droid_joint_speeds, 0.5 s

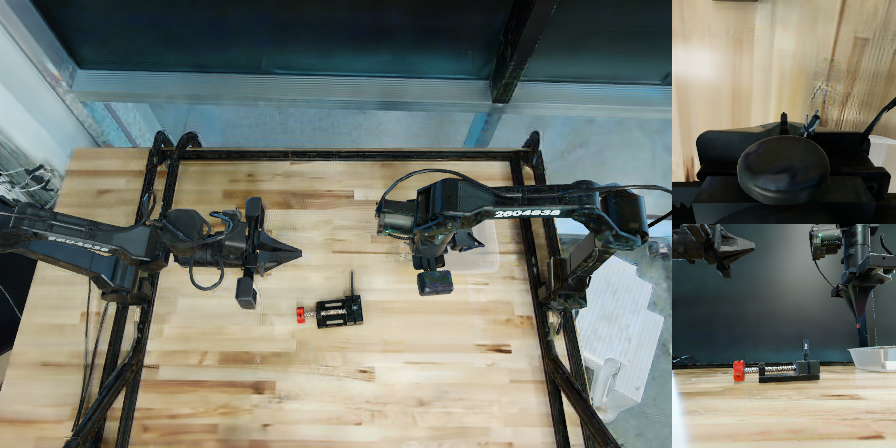R joints -7 96 78 -71 1 166, 305 -41 138, 3 -1 -100, 11 -99 1, 7. Camera 458 297 1027, 2 -42 -91, -100 -2 -1

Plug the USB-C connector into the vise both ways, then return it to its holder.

[-0.32, -0.26, -0.31, 0.06, -0.01, -0.31, 1.00]
